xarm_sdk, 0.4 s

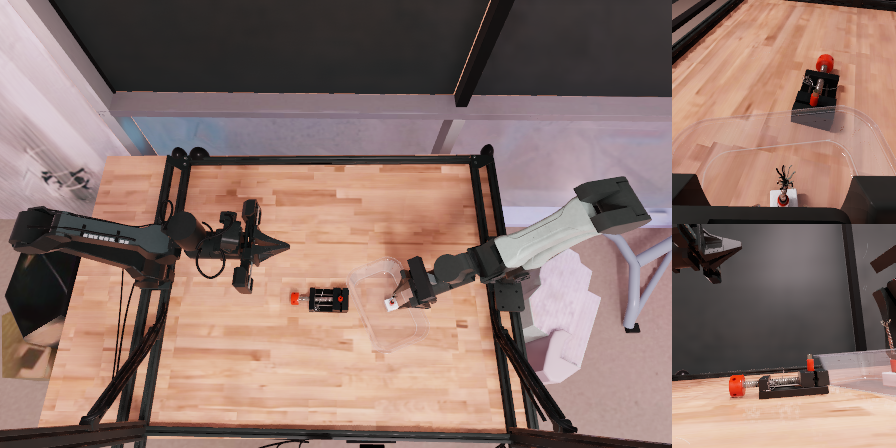R 278 78 55, 81 22 -55, 26 -97 0, 36. Camera 443 323 1084, 0 -40 -92, -100 -1 1
arm.set_servo_cartesian([277.7, 77.6, 54.9, -179.9, -56.8, 14.9])
arm.set_gripper_position(409)

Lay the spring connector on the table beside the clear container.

arm.set_servo_cartesian([289.6, 80.1, 61.4, -179.9, -60.4, 14.9])
arm.set_gripper_position(406)
